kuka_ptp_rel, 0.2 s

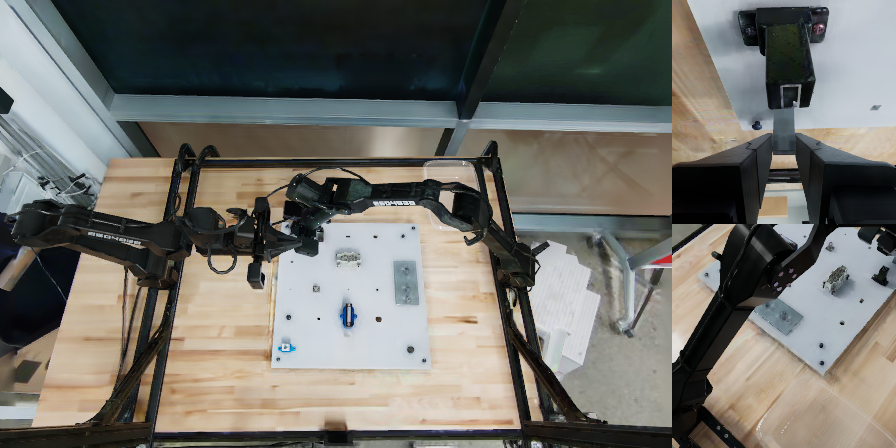R joints -14 134 108 -29 -9 -10, 575 -115 62, 59 2 -81, 1 100 3, 16. Camera 466 316 1010, 0 -43 -90, -100 0 0

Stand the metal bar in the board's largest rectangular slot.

PTP_REL {A1 0.13, A2 0.70, A3 0.70, A4 -0.45, A5 0.58, A6 -0.06}
GRIP(0.0)
